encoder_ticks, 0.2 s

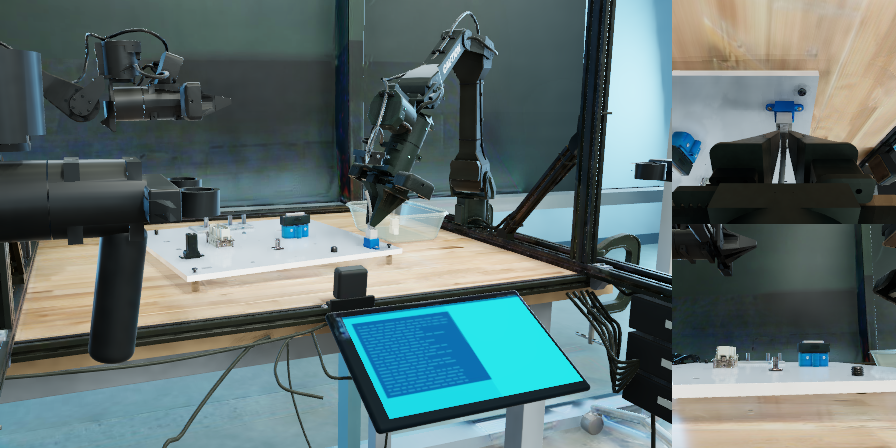R joints 34 94 60 -33 12 24, 326 174 79, 43 3 -90, -12 99 -2, 8. Camera 802 1146 266, -38 -91 -18, -92 38 1
2431,3120,2733,1674,2187,2322,8

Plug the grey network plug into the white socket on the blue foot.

2426,3113,2709,1703,2178,2314,0
